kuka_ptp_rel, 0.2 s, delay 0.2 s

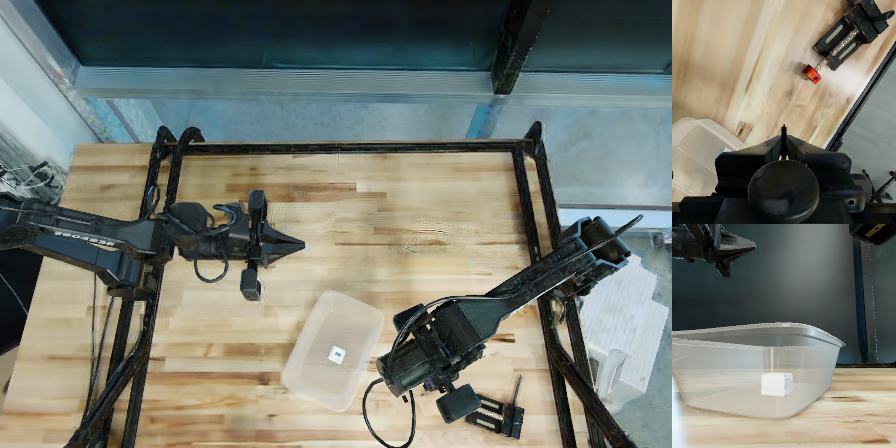R joints 30 109 98 -76 -5 6, 315 198 157, 1 11 -99, -42 90 10, 7. Camera 459 312 1032, 2 -42 -91, -100 -1 -2

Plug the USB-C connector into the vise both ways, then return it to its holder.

PTP_REL {A1 -2.31, A2 3.31, A3 4.19, A4 -0.20, A5 1.27, A6 3.05}
GRIP(0.0)
